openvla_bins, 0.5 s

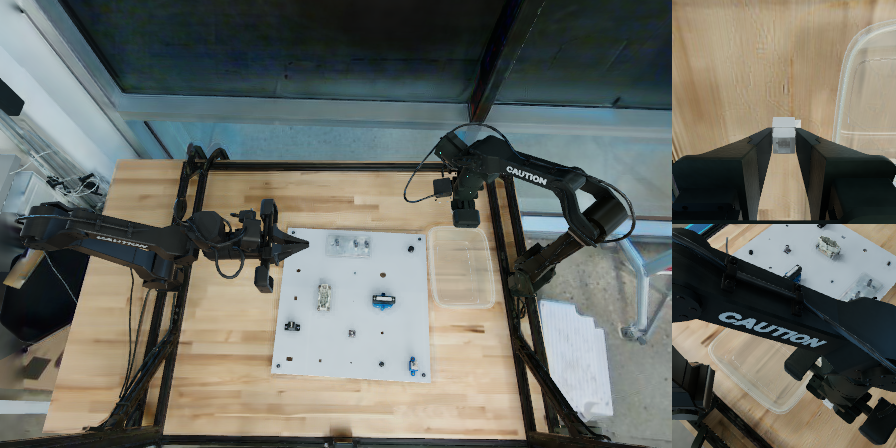R 323 -49 1069, 1 42 91, -3 91 -42, 18. Camera 1047, -1 -41 -91

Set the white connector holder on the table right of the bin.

128 140 156 127 128 128 0
